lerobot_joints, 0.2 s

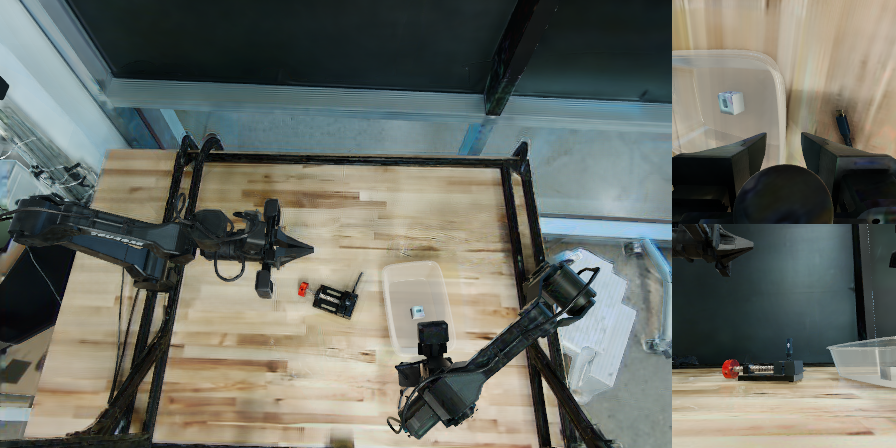R joints 42 118 87 -74 21 38, 281 168 70, 5 -43 -90, -11 89 -43, 32. Camera 471 300 1057, 2 -41 -91, -100 -3 -1
{"j1.pos": 41.5, "j2.pos": 118.2, "j3.pos": 86.5, "j4.pos": -74.0, "j5.pos": 20.9, "j6.pos": 37.6, "grip.pos": 40}

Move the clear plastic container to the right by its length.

{"j1.pos": 41.2, "j2.pos": 118.0, "j3.pos": 84.9, "j4.pos": -72.3, "j5.pos": 21.1, "j6.pos": 37.0, "grip.pos": 42}
